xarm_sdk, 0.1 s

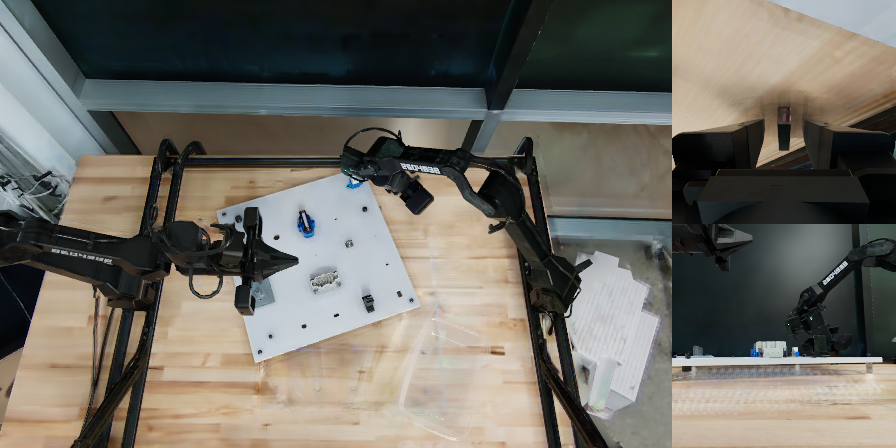R 290 -301 14, -43 -35 -83, 64 -77 0, 31. Camera 451 293 1053, 2 -42 -91, -100 -1 -1
arm.set_servo_cartesian([290.5, -301.1, 14.1, -179.7, 33.7, 39.7])
arm.set_gripper_position(328)

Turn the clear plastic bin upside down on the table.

arm.set_servo_cartesian([294.2, -298.4, 49.0, -179.9, 33.6, 39.5])
arm.set_gripper_position(339)
